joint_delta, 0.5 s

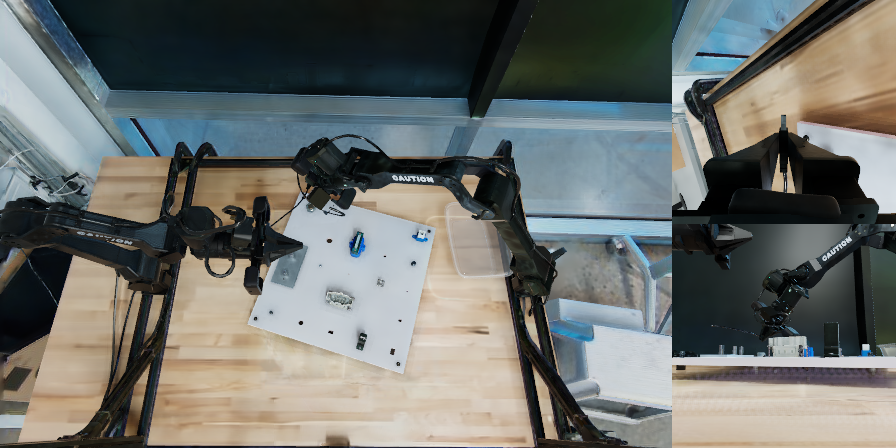R joints -25 129 101 -19 6 -91, 532 -267 90, 56 -37 -74, -68 30 -66, 7. Camera 465 299 1009, 0 -43 -90, -100 1 -1

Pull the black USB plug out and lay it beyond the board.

R469643706427500423493
